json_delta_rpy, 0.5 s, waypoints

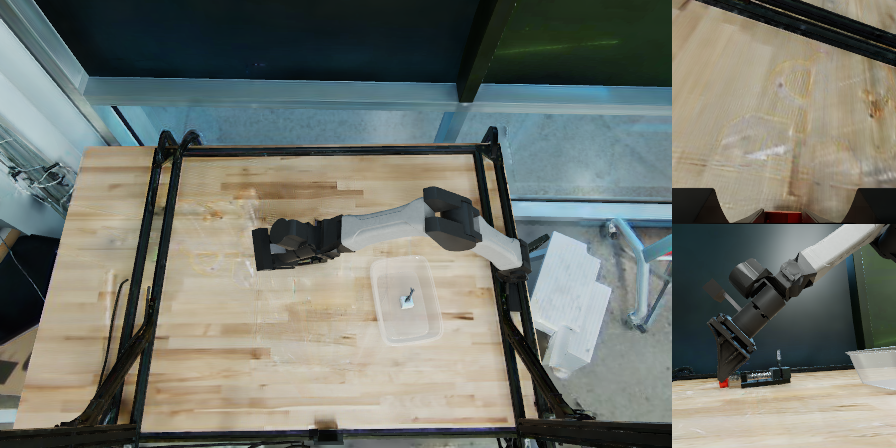R 597 -41 30, 75 -4 -66, 15 -96 23, 31. Camera 445 322 1072, -1 -40 -92, -100 1 0

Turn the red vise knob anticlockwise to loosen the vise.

{"arm": {"position": {"x": -2.4, "y": 2.5, "z": -1.4}, "rotation": {"roll": 26.2, "pitch": 4.6, "yaw": 1.7}, "grip": 0.25}}
